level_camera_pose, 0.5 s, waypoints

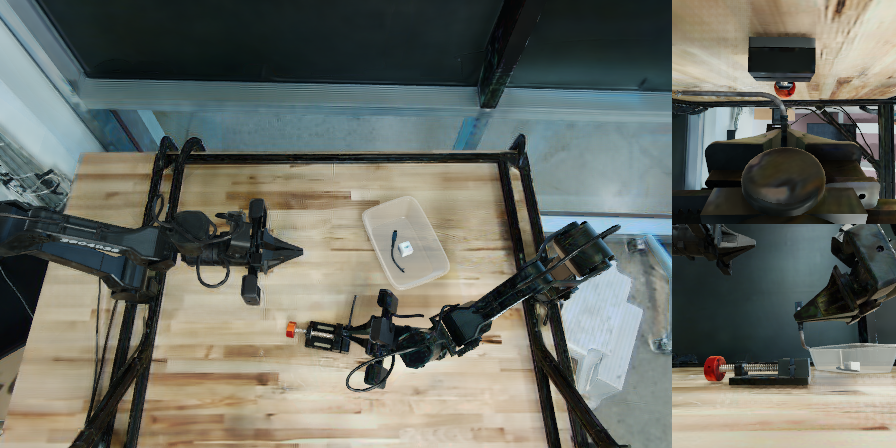R 24 936 189, -90 39 19, -20 1 -98, 6. Camera 1028, 0 90 43, 100 0 0
R506734297410539519480501402006

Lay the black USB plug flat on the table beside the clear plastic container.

R519735295446584509491505401000
